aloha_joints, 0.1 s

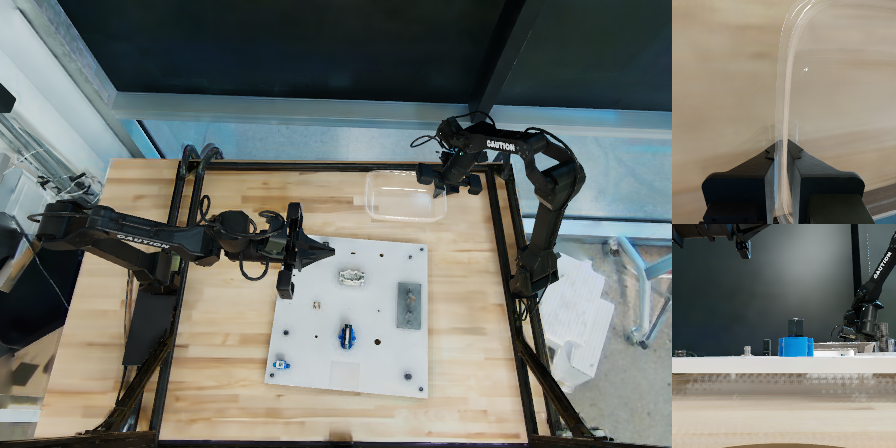R joints -64 113 68 -47 -18 28, 195 -270 22, 26 17 -95, 97 -5 26, 1. Camera 482 304 1059, 0 -42 -91, -100 -1 1
[-1.111, 1.965, 1.183, -0.823, -0.319, 0.481, 0.02]

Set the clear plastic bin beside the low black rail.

[-1.112, 1.965, 1.183, -0.824, -0.319, 0.481, 0.00]
